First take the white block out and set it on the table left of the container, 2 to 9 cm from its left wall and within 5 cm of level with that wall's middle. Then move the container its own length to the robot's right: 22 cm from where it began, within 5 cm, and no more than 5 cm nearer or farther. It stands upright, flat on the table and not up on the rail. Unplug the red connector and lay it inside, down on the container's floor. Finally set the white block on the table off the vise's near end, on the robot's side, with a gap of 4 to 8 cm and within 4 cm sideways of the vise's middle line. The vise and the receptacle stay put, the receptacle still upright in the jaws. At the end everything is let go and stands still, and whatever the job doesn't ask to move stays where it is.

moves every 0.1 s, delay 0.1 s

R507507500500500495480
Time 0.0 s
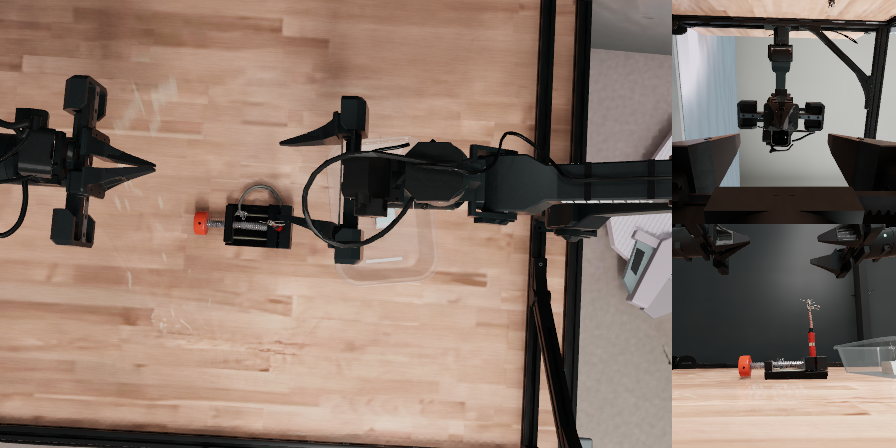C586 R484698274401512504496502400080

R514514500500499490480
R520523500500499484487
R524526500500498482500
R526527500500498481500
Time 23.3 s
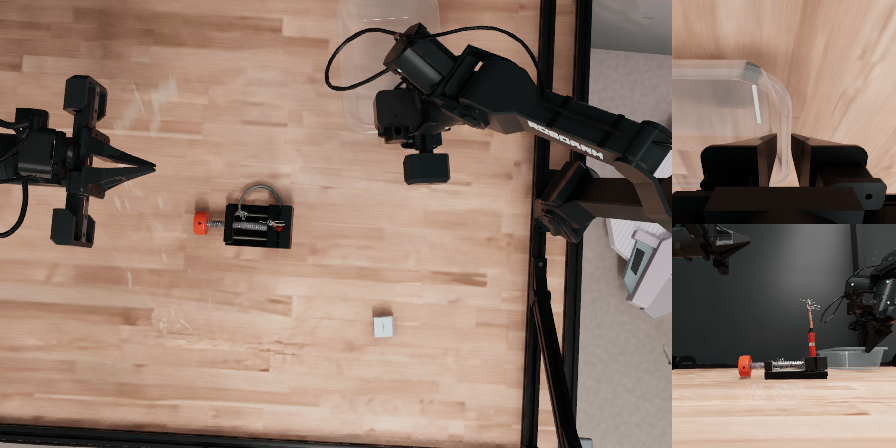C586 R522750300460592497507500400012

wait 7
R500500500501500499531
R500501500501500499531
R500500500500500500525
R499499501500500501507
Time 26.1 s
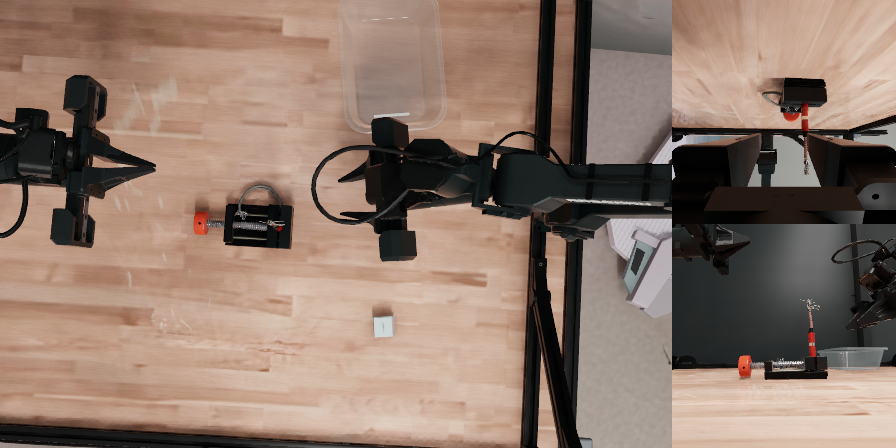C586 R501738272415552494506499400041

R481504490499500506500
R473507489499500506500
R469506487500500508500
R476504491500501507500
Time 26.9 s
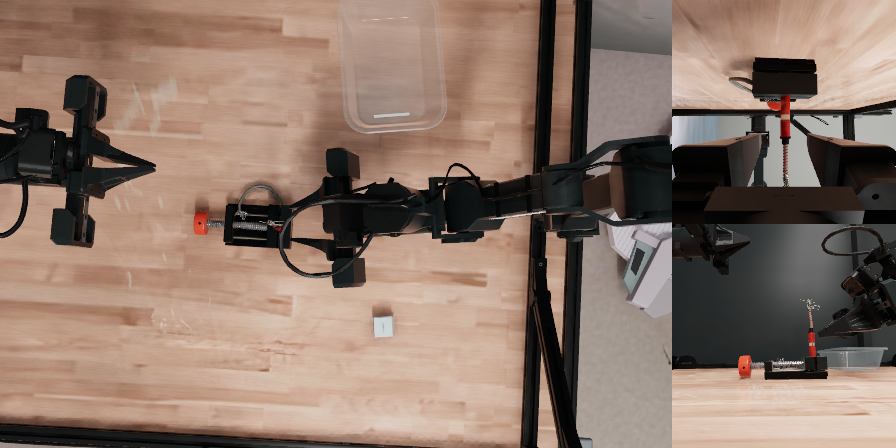C586 R484743264408539494506499400041

R489503500
R492502500
R494502499
R494502499
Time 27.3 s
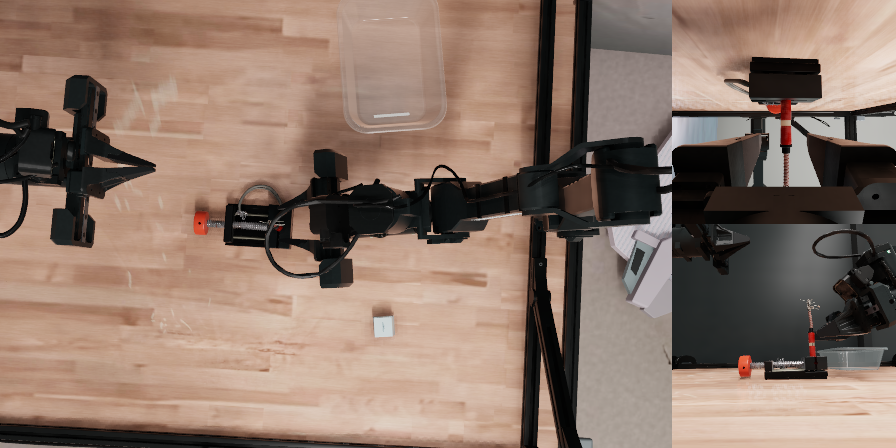C586 R480744264408539494506499400041

R494502499
R494501500
R495501500
R497500500
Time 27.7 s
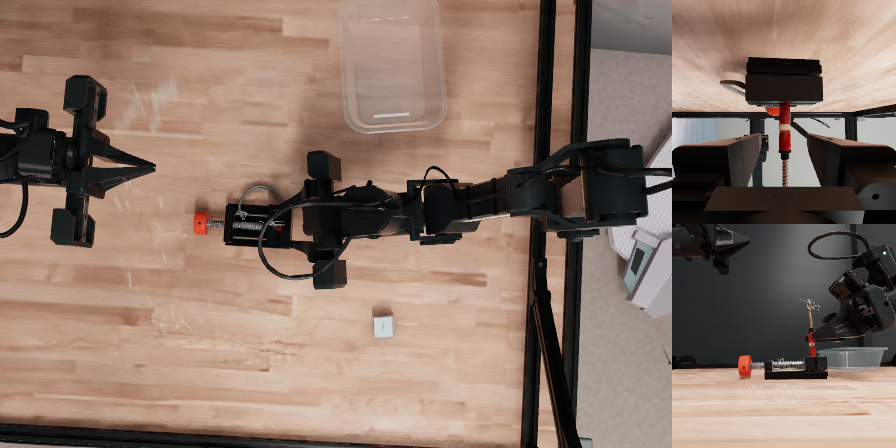C586 R478745264408539494506499400041

hold
hold
hold
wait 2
R500500500500500501460
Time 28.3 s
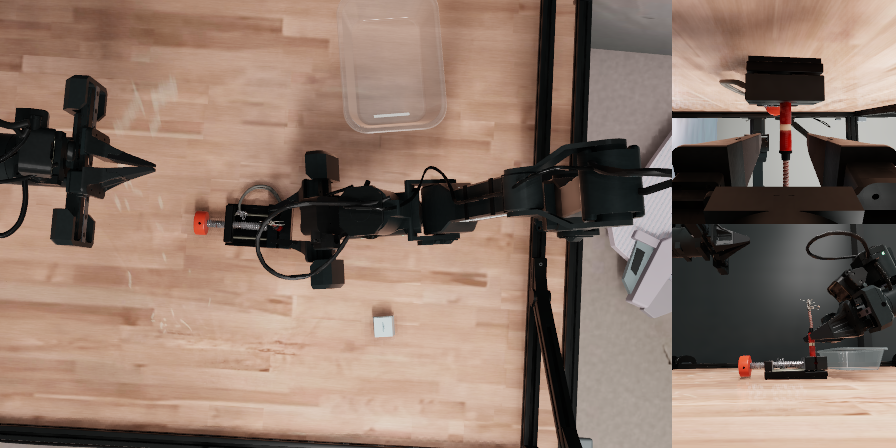C586 R478745264408539495505499400041

R500500500500500501460
R501500500500499500472
R501501500500499500490
R500501500500500500490
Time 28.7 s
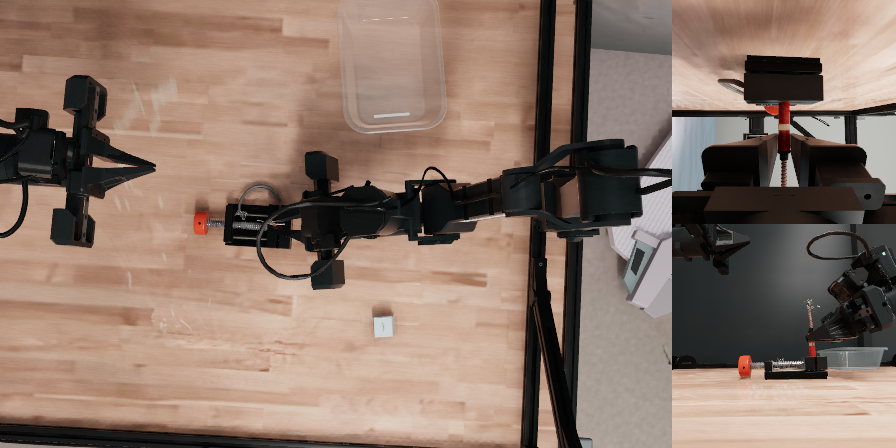C586 R478745264408539494506498400011

R500500501500501500490
R501501501
R501501500
hold
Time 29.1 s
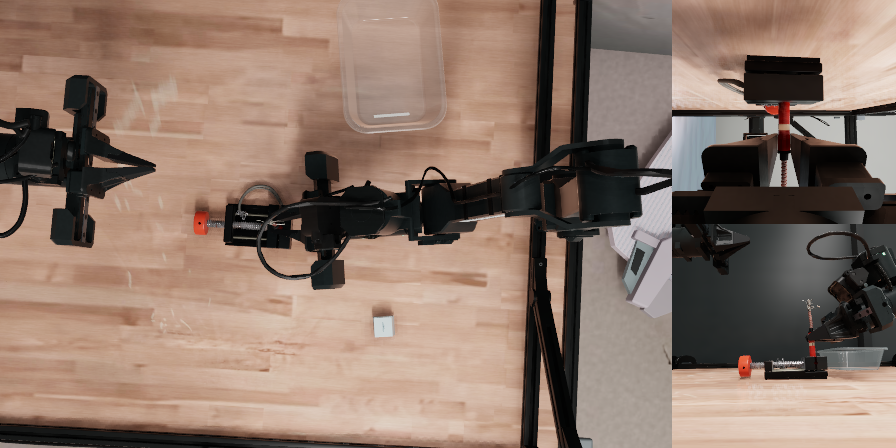C586 R478745264408538494506499400011

hold
hold
hold
R501500504
R502500507
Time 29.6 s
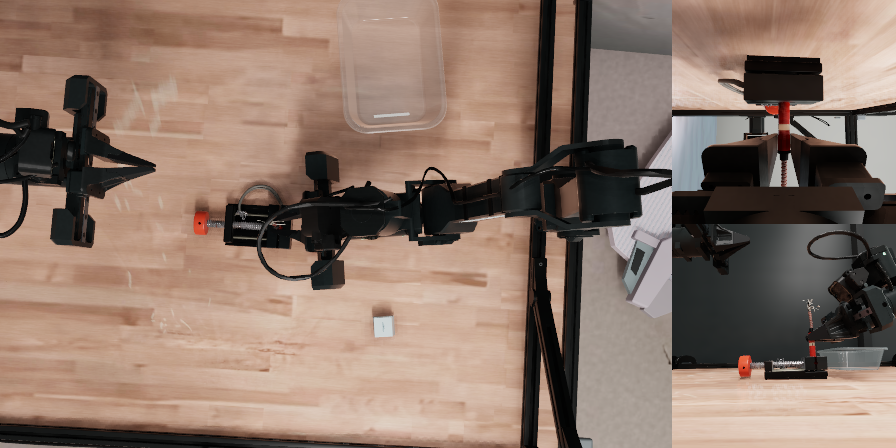C586 R478745264408538494506498400011

R503495505
R502489504
R500475503
R500462503
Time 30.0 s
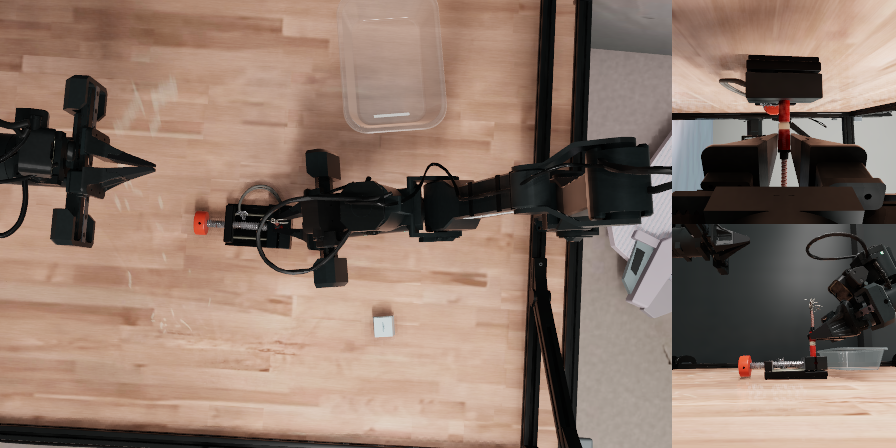C586 R479743264409540492508497400011

R499471503
R500491500
hold
hold
